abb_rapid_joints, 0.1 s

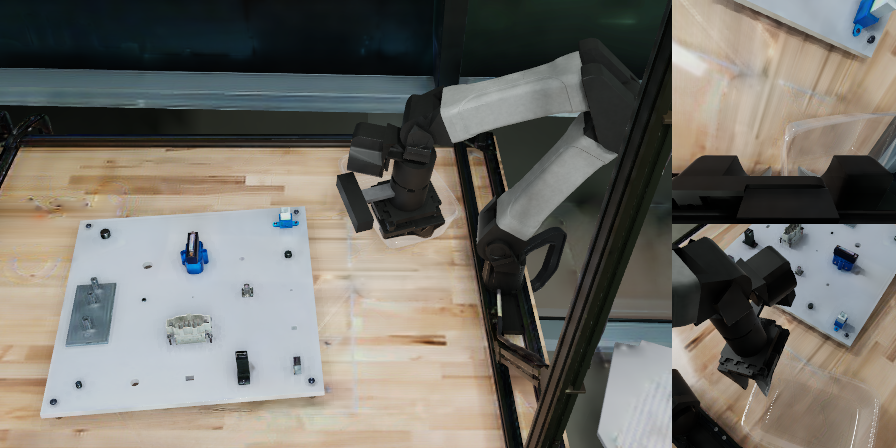R joints -10 63 39 -60 12 -30, 123 -78 67, 6 -22 -97, 33 -92 23, 40. Camera 263 831 926, 0 -73 -69, -100 0 0
MoveAbsJ [-9.7,63.2,38.6,-59.7,12.0,-30.0], vmax, fine, tool0;
g_MoveTo 40.1;

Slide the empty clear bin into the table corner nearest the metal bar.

MoveAbsJ [-9.9,64.9,37.2,-56.9,11.9,-29.8], vmax, fine, tool0;
g_MoveTo 39.7;
